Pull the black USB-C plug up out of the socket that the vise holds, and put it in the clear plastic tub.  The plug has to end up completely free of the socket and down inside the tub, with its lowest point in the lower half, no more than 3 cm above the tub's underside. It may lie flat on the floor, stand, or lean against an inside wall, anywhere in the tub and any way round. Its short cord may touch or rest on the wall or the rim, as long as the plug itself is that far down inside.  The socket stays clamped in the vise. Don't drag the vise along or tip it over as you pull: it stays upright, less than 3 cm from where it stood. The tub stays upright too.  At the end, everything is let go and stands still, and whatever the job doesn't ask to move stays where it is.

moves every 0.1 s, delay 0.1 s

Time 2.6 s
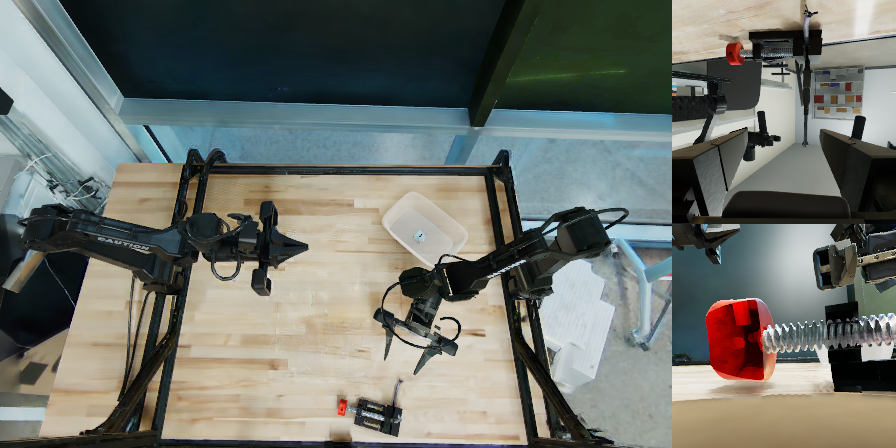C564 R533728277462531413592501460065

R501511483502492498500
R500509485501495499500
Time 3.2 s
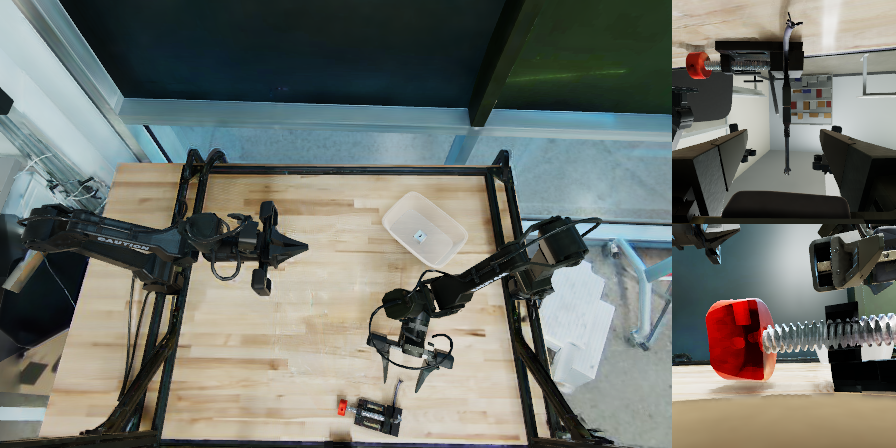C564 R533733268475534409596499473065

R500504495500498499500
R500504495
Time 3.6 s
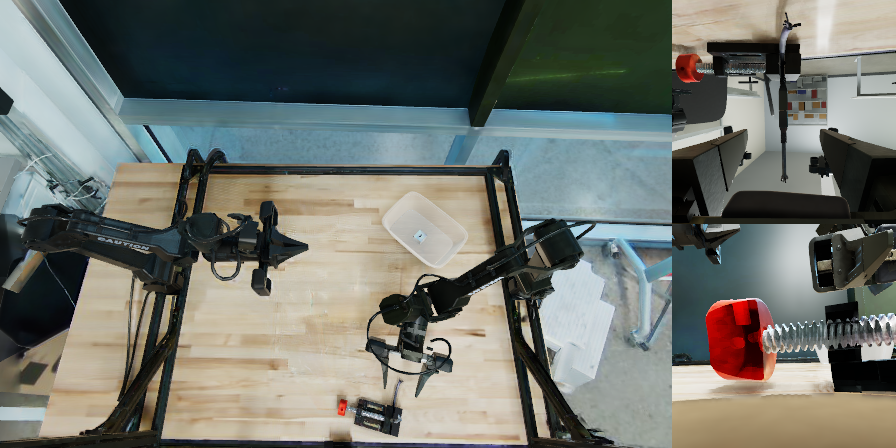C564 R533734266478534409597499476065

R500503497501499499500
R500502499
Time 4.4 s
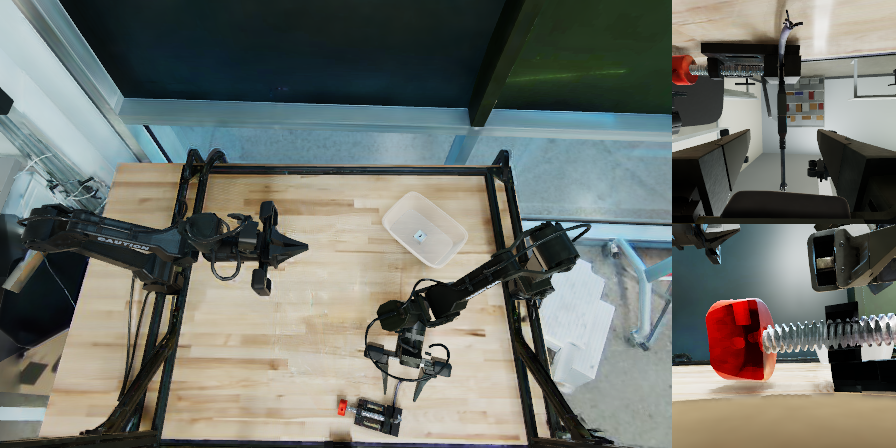C564 R532735262479535409597498478057

R495502481500501500490
R497502488500501500494
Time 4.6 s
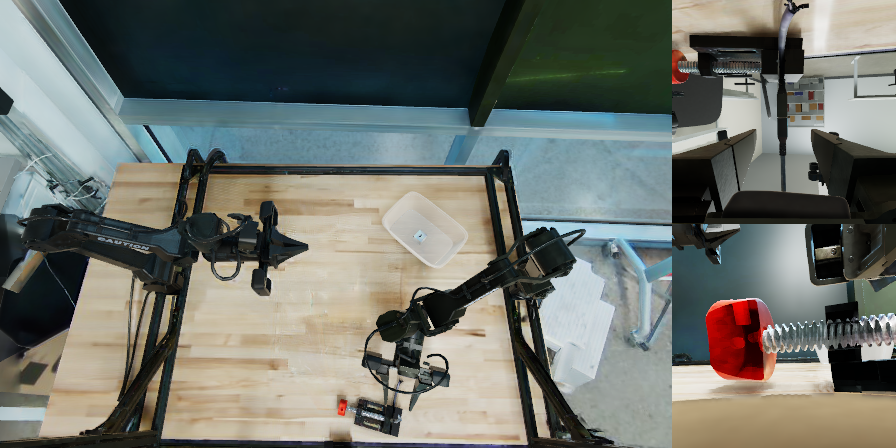C564 R531736258479535409597499477046

R498501491500500500490
R498501491500500499490
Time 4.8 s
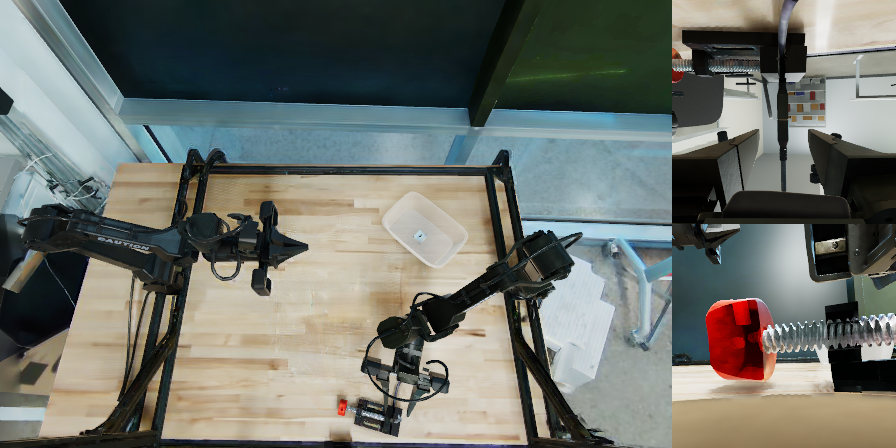C564 R531736256479535409597499477042

R497501491500500500494
R498501494
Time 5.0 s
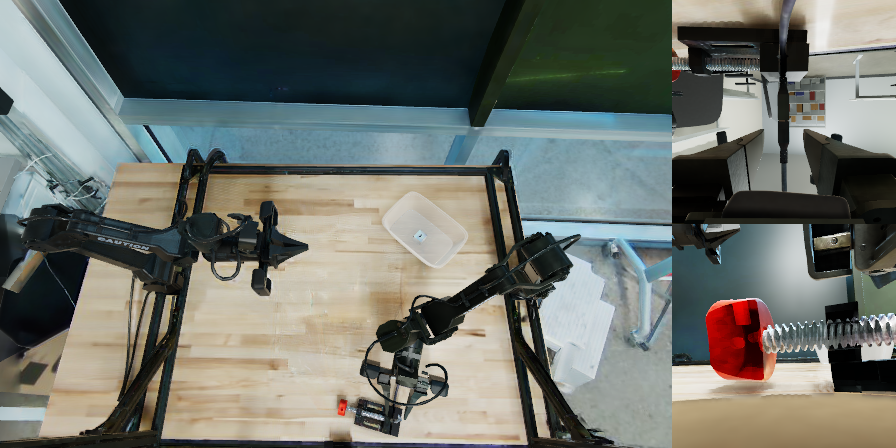C564 R530736254479535409597499477034

R499501495500500500491
R499501494500500500491
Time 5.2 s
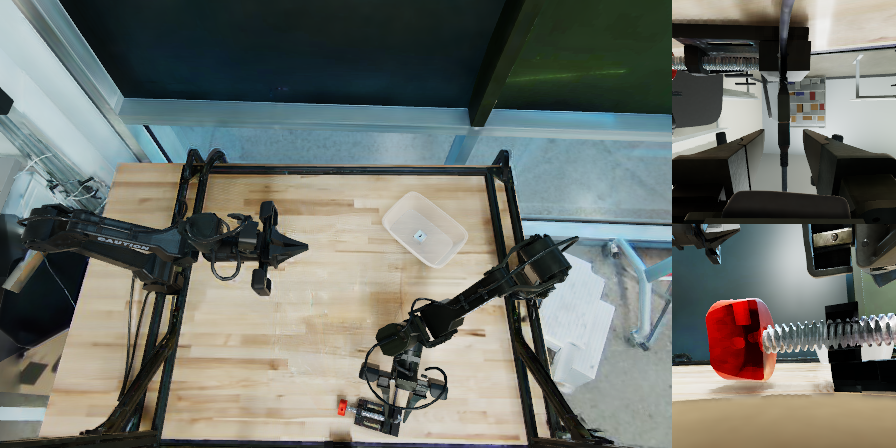C564 R530736253479535409597499477032

R499501494500500499494
R499501494
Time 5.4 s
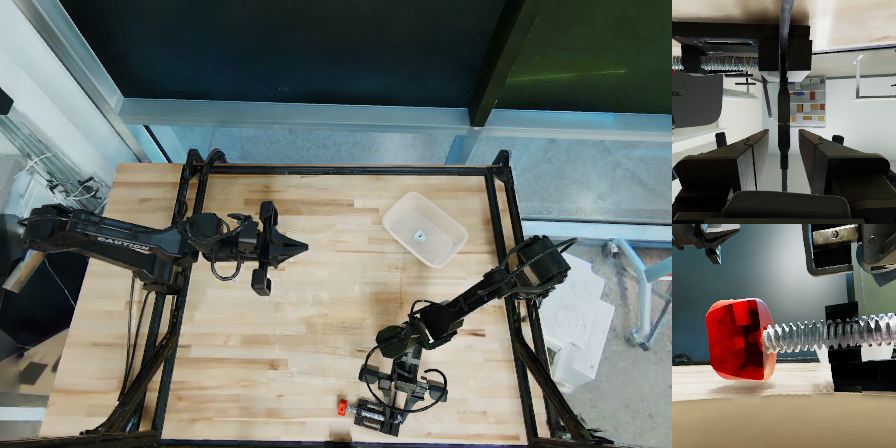C564 R529736252479535409597499477026

R499501496
R500501498500500500476
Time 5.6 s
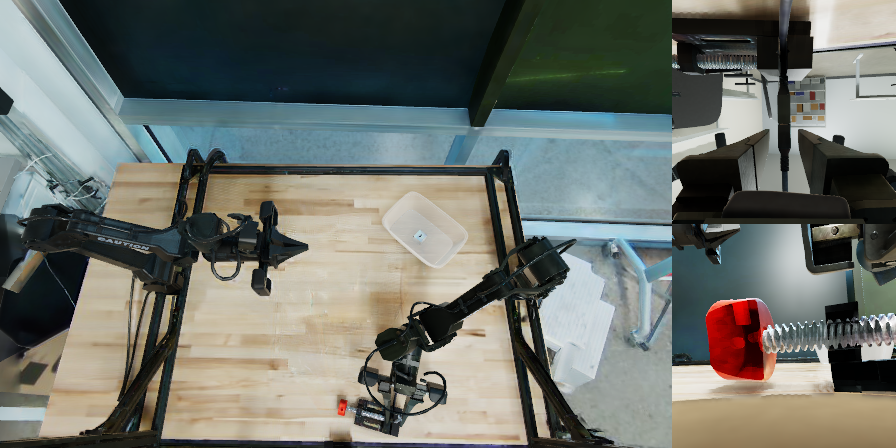C564 R529737251479535409597498477025

R500500499500500500476
R500501500500500500488
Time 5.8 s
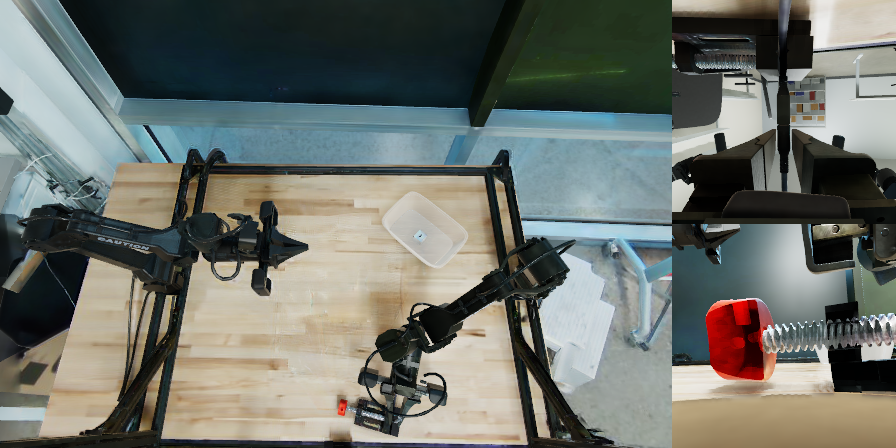C564 R529737250479535409597499477012

R500501500500500500491
R500501500500500500491
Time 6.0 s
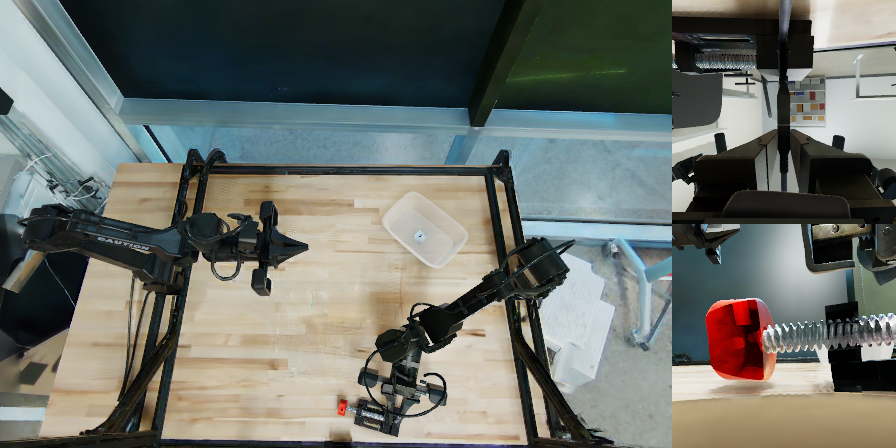C564 R529737250479535409597499477010

R500501500500500500491
hold
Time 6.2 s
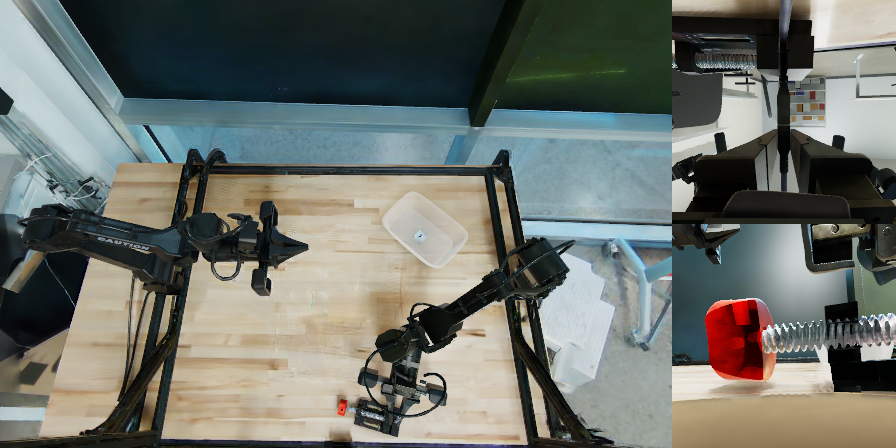C564 R529737250479535409597499477010

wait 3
R500499500
R500497500
R500496500
R500495500
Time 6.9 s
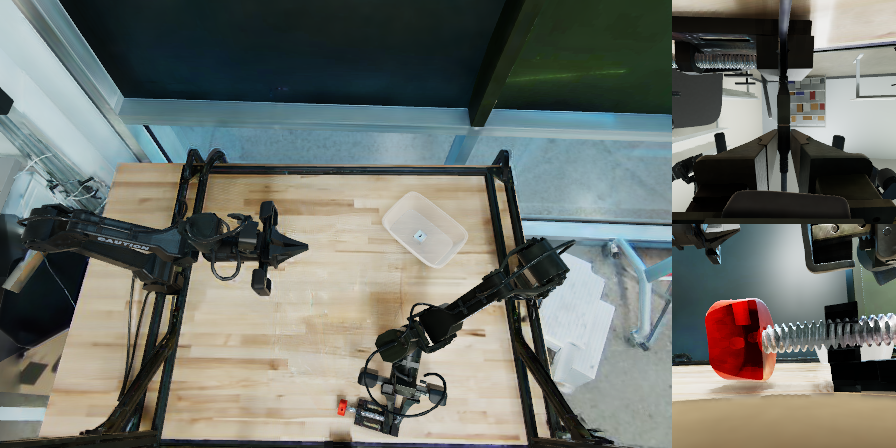C564 R529736250479535409597499477010

R500495500
R500494500
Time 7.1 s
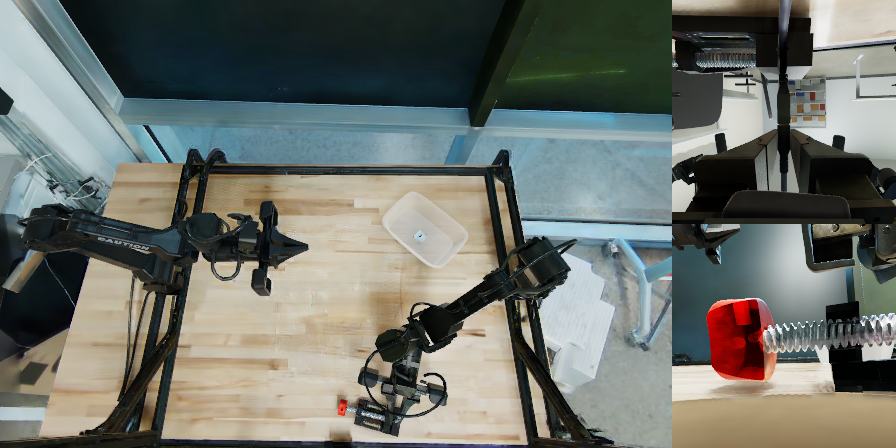C564 R529736250479536409597498477010

R499493500
R499492499
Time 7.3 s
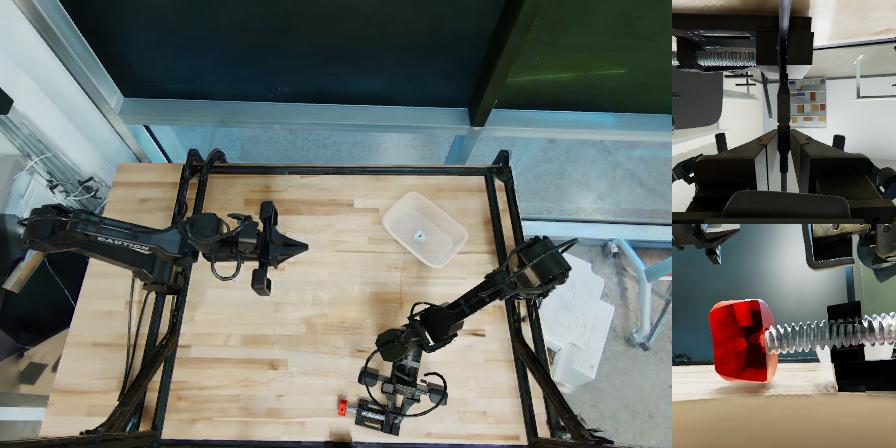C564 R529736250479536409597498477010

R500492499
R499490499
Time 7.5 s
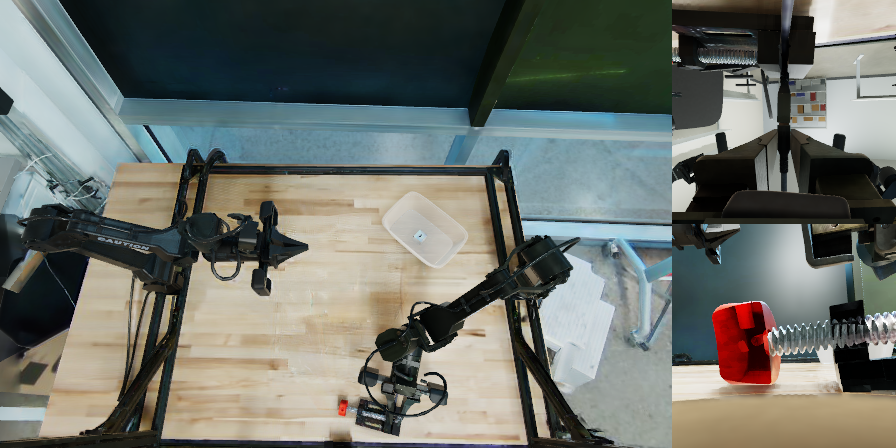C564 R529735250479536409597498477010

R499489499
R499488499
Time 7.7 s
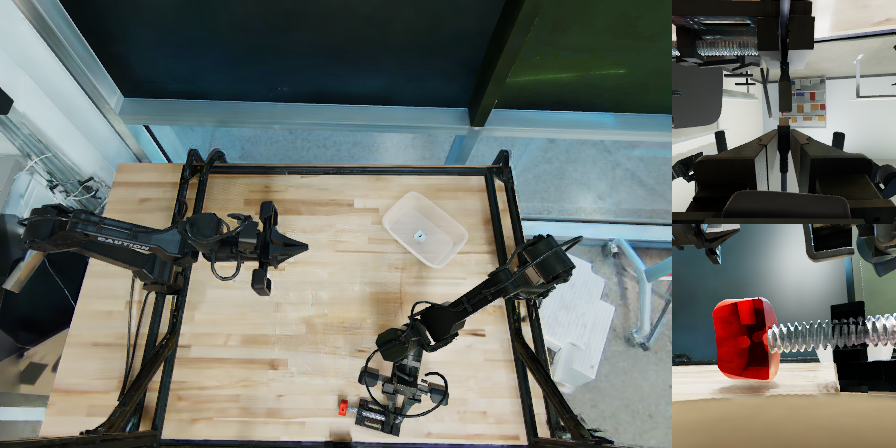C564 R529733250479536409597498477010

R500494501
R499496500
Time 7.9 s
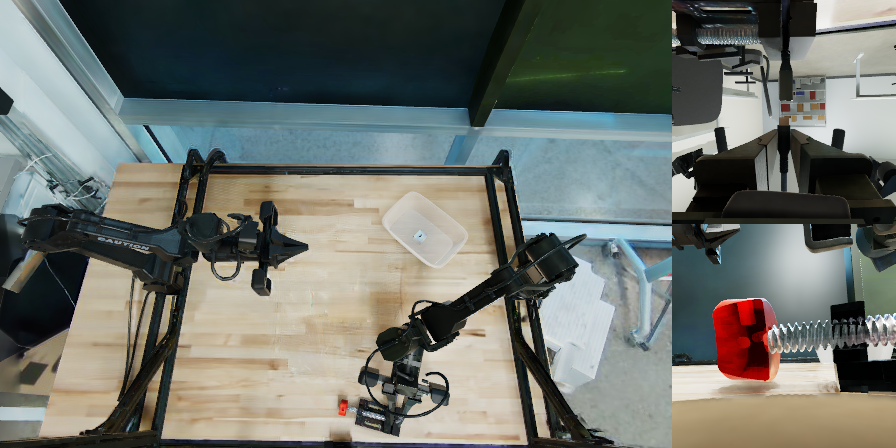C564 R529731250479535409597499477010

hold
hold
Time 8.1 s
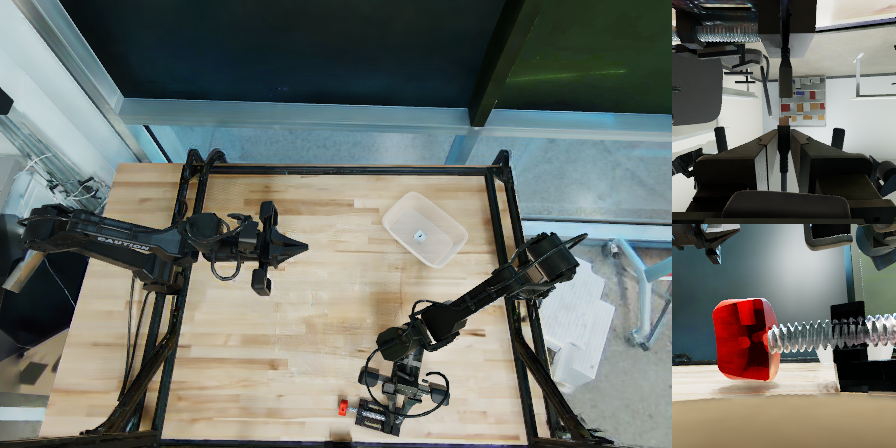C564 R529731250479535409597499477010

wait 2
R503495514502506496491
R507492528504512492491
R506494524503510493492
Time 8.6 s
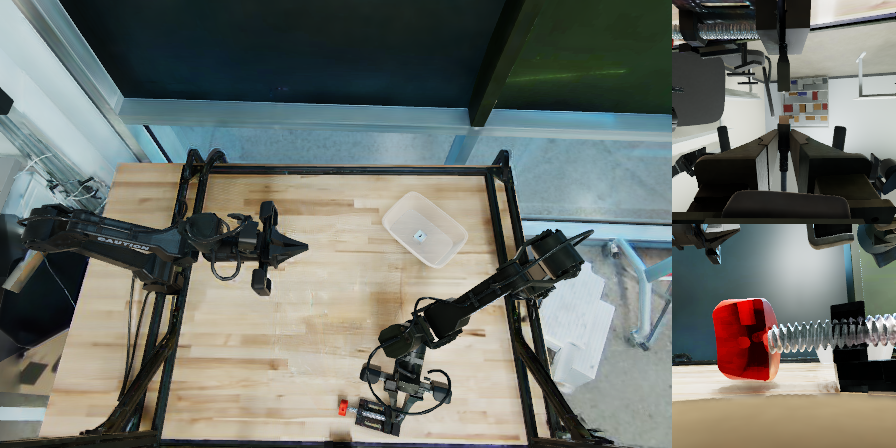C564 R530729253476537410596496472005

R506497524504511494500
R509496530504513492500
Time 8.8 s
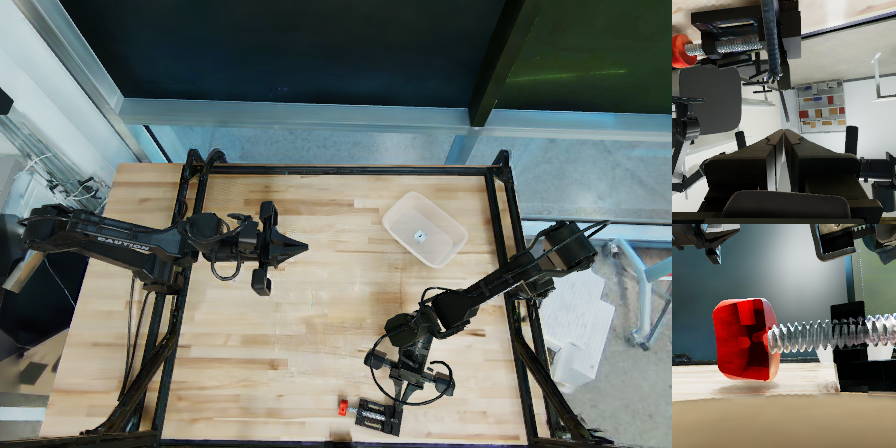C564 R531728258471541413593492465000

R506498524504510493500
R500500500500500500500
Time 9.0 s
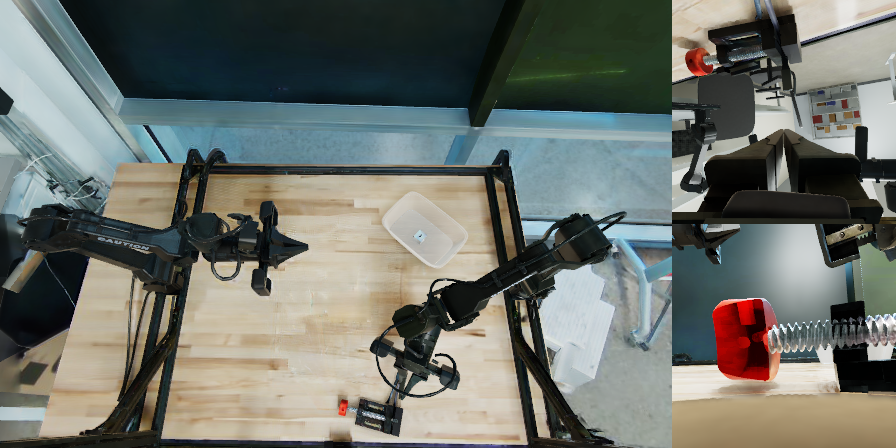C564 R532727264466545418589488456000

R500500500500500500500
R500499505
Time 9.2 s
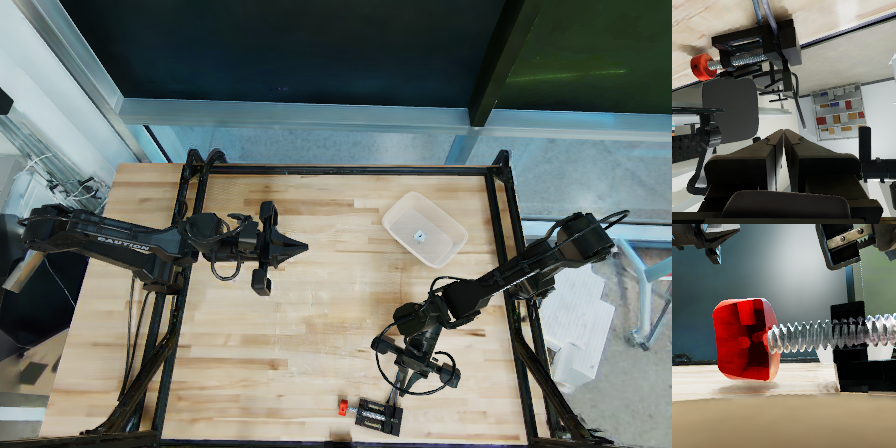C564 R533727264466545418589489457000

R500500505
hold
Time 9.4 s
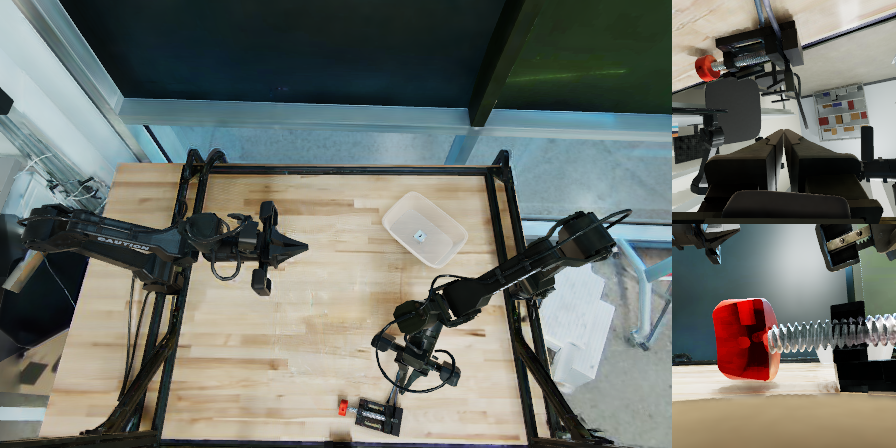C564 R533727265465546419588487455000

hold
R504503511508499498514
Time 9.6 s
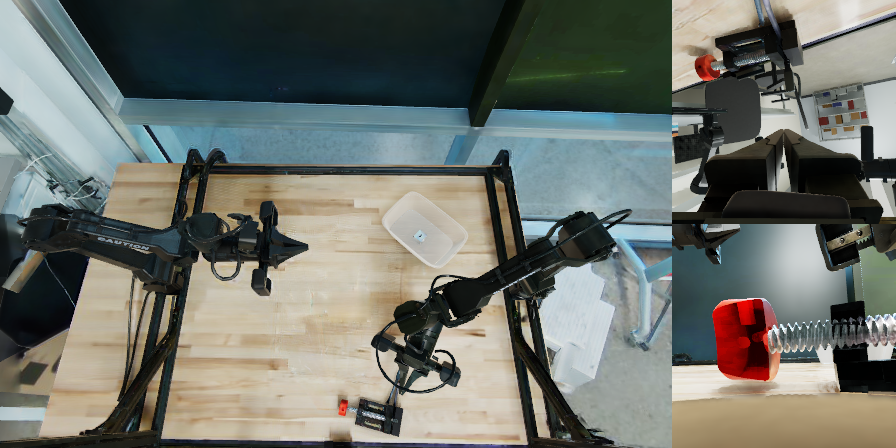C564 R533727265465546418588487455000

R508506522515499495508
R510508527519498494510
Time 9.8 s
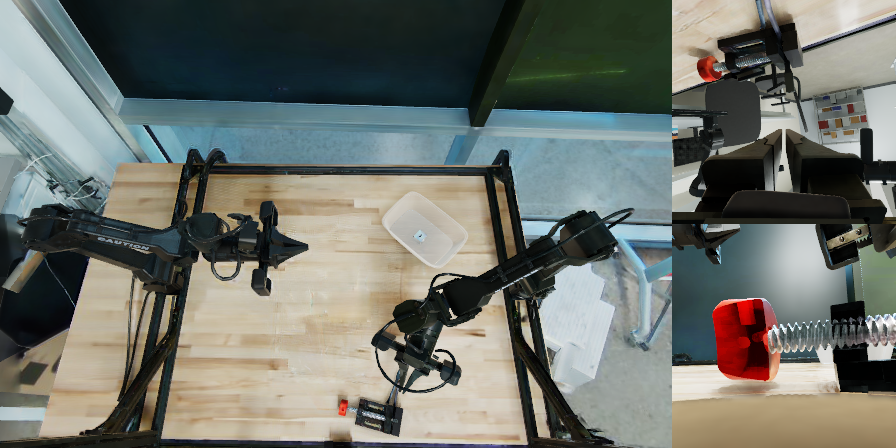C564 R534728268467552421589488455006

R509508527519498495500
R509509527519499495510
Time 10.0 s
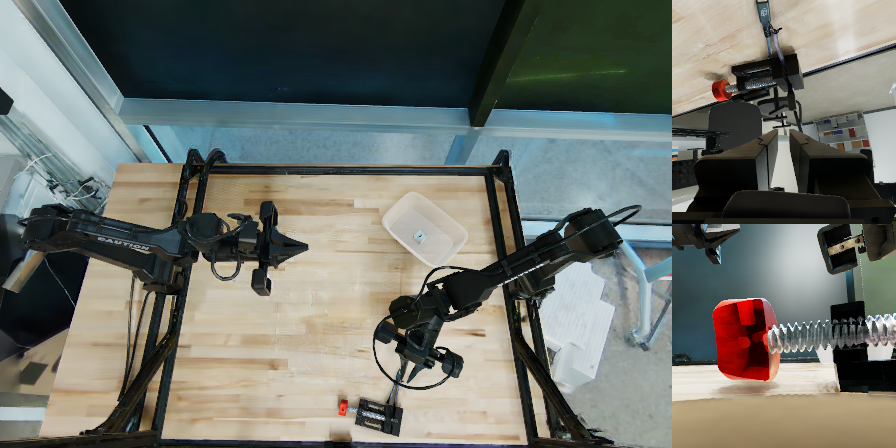C564 R536729273470563428589490455011

R510511527519498495508
R509511525518499495511
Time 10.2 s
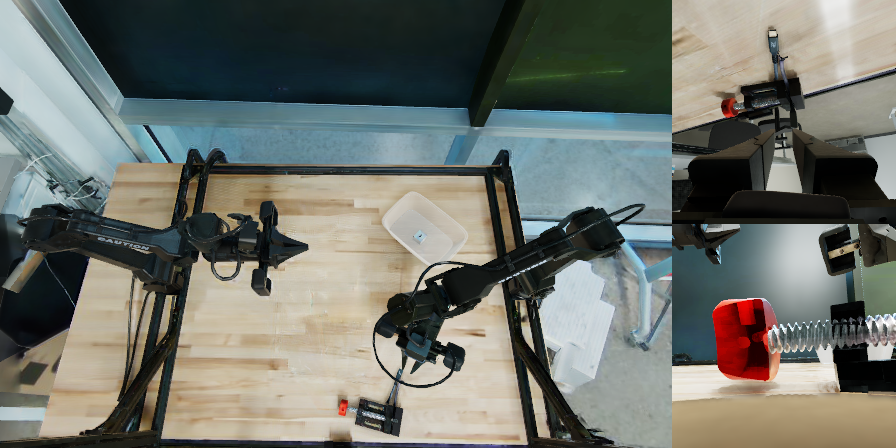C564 R538731279474573437589493455017

R507509520515499496507
R505507516512499497500
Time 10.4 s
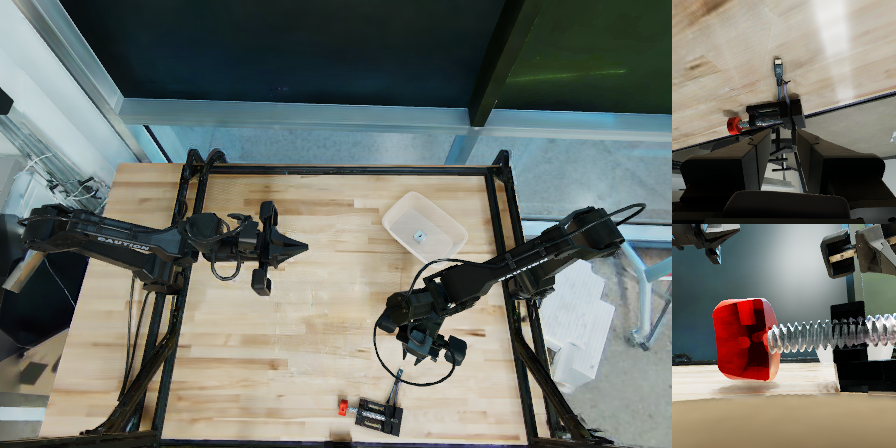C564 R540733284477581446589495455023

R504505509507499498500
R503504508506499498507
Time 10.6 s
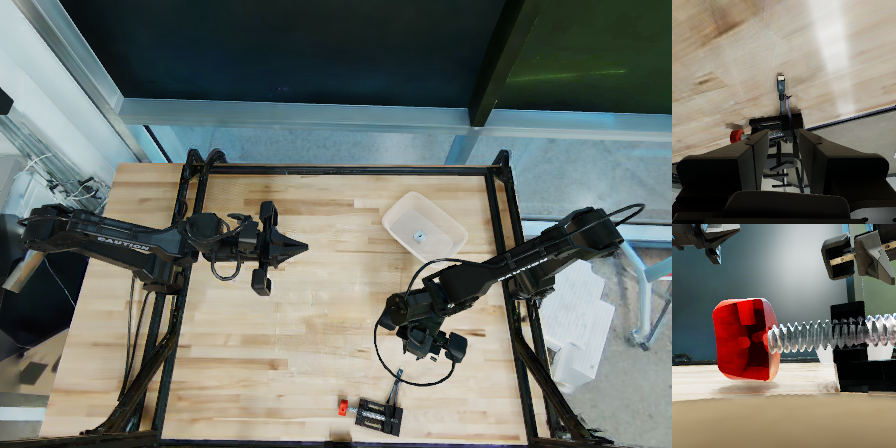C564 R541734286479585451590497456025

R503504508506499498507
R503505508506500498500
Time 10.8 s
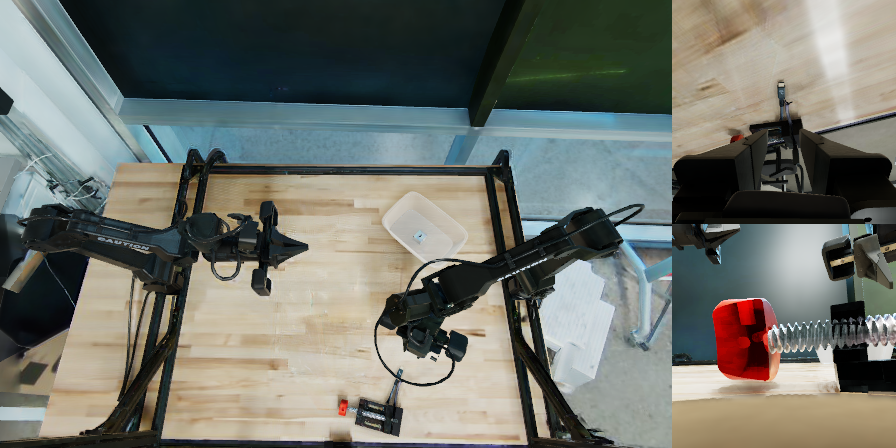C564 R541735288481587454590497456030

R502504506504500499500
R502503505504499499500
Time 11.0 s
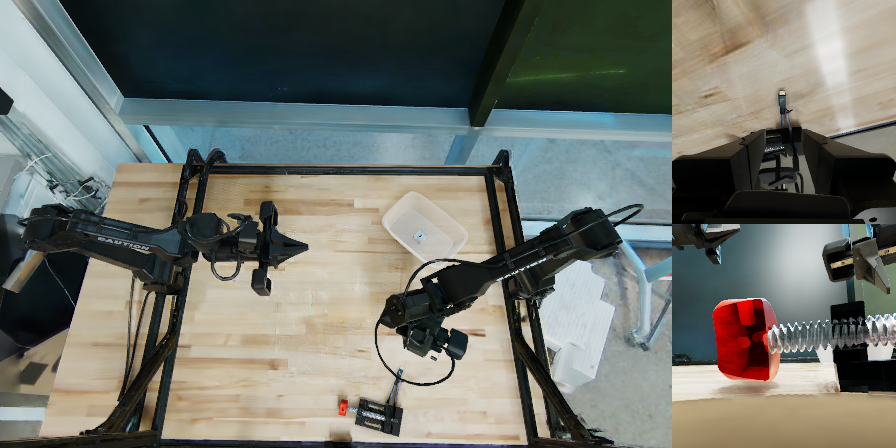C564 R542736289482589458590498456032

R502503505504499499500
R502503506504500499500
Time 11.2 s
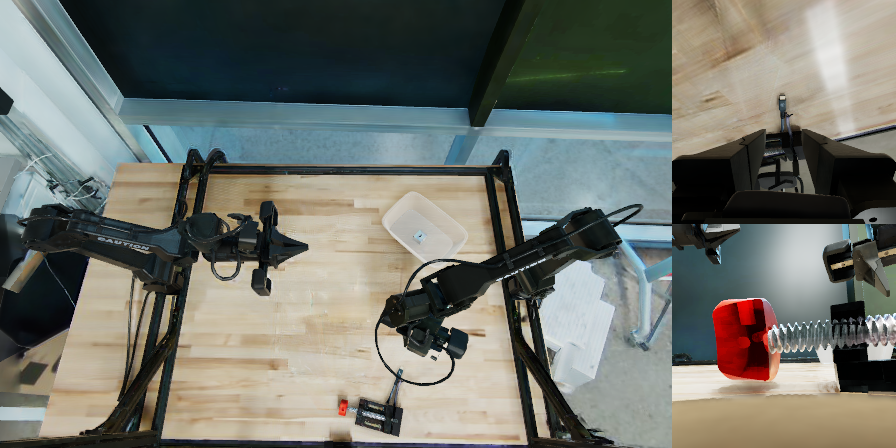C564 R542736290483590460590498457032

R501503506504500499500
R501502504503500499500
